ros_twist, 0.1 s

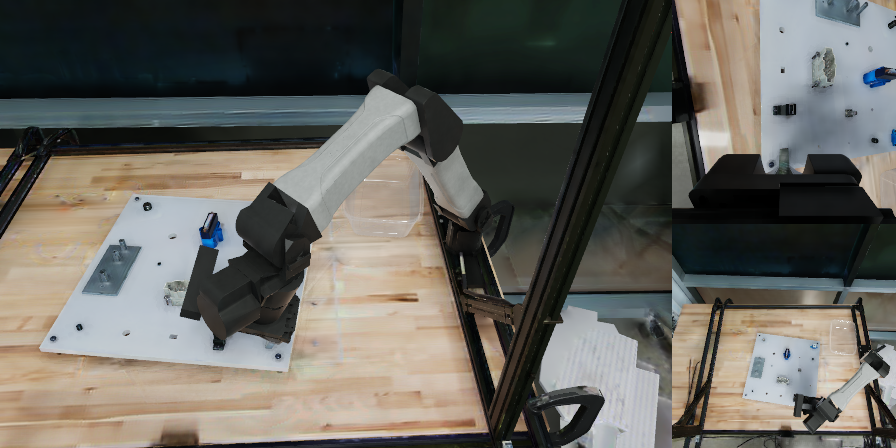R 328 234 69, 31 -29 -91, -15 -96 25, 13. Camera 260 744 727, -3 -75 -66, -100 4 0

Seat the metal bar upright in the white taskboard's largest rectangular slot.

twist: {linear: {x: 0.019, y: -0.013, z: -0.002}, angular: {x: 0.39, y: 0.41, z: -0.04}}
gripper: {position: 0.000}
